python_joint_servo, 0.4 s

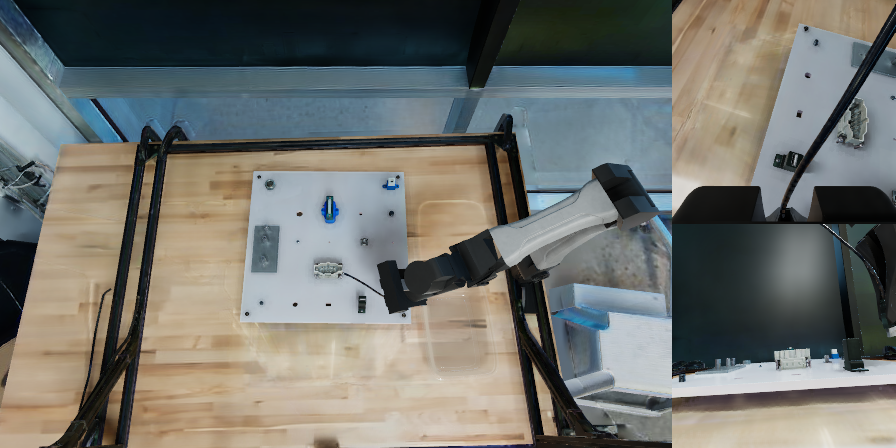R joints 18 75 46 -17 9 0, 323 76 99, 70 6 -71, 20 -97 11, 6. Camera 430 315 1083, 0 -39 -92, -100 2 -1
arm.servo_j([0.310, 1.302, 0.804, -0.303, 0.158, 0.002])
arm.gripper.move(0.006)

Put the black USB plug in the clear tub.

arm.servo_j([0.399, 1.234, 0.905, -0.552, 0.068, -0.244])
arm.gripper.move(0.000)
